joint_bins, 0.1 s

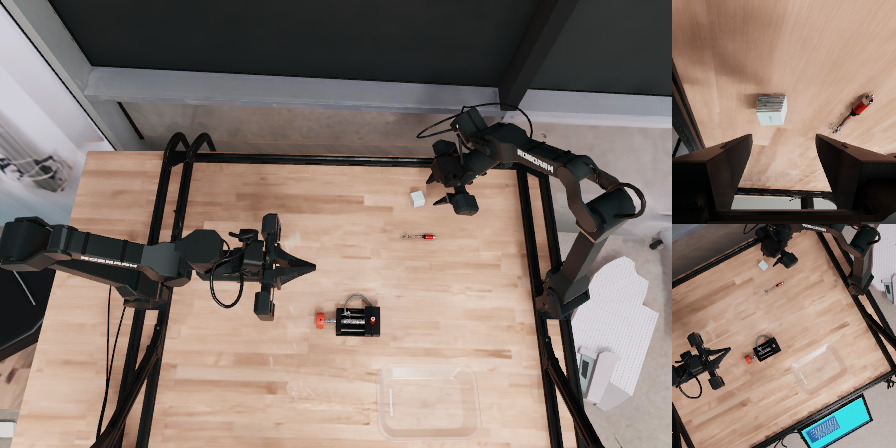R joints -58 105 67 -41 -32 -69, 265 -259 65, 54 13 -83, -24 97 0, 55. Camera 493 275 1124, 1 -39 -92, -100 -3 1

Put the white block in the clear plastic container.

127 131 132 125 127 123 192
